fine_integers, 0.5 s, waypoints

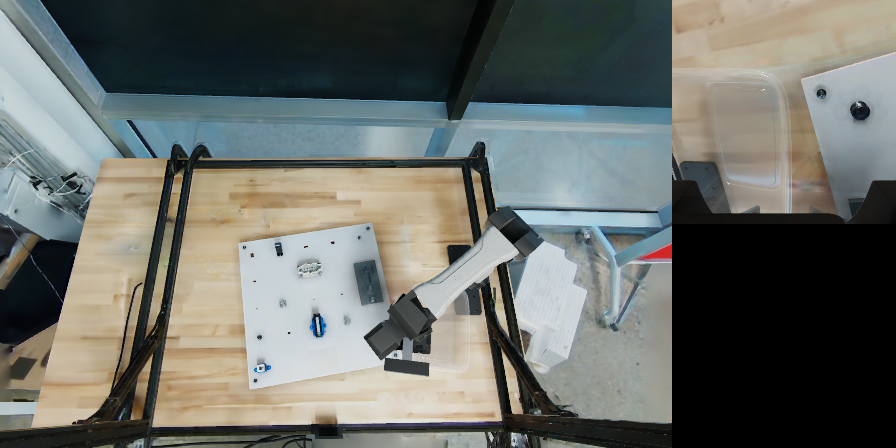R 175 117 103, -21 2 -98, 97 -15 -21, 42. Camera 377 304 1067, -2 -41 -91, -100 1 2
17507,11725,10313,-22596,-19456,2261,4223

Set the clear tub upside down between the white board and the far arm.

16862,11781,6992,-22097,-19279,2851,4231
